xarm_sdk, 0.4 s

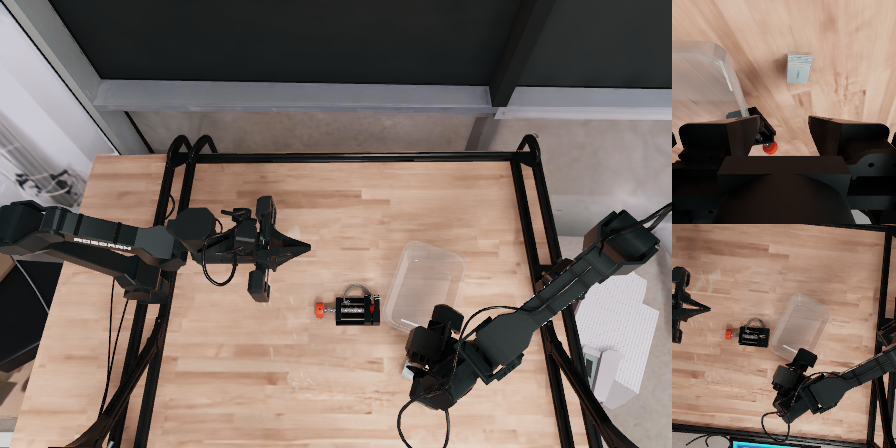R 329 158 89, 49 -18 -85, 34 94 0, 51. Camera 465 327 1033, 3 -44 -90, -100 -1 -2
arm.set_servo_cartesian([329.0, 157.5, 89.2, -179.9, 31.3, 160.3])
arm.set_gripper_position(542)

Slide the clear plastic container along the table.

arm.set_servo_cartesian([328.3, 146.2, 93.6, -179.5, 34.4, 160.4])
arm.set_gripper_position(548)
